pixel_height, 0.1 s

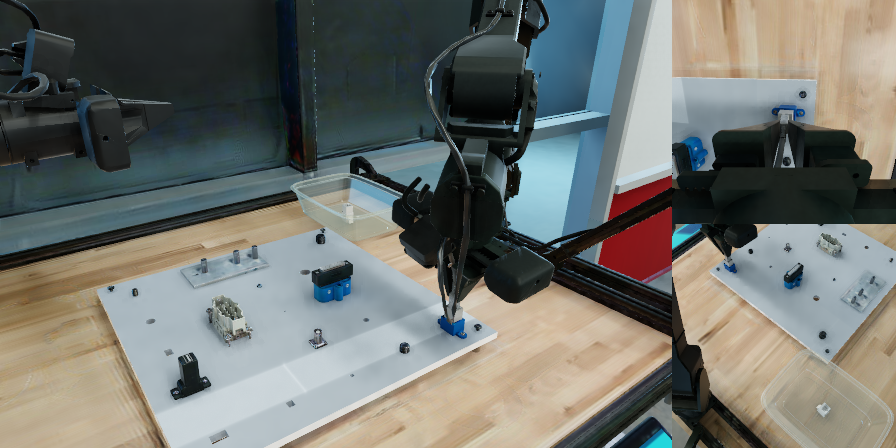R 140 309 519, -1 99 17, 56 15 -82, 8. Camera 396, 0 40 92, 100 0 0

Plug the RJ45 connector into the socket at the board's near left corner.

R458293085499500500492
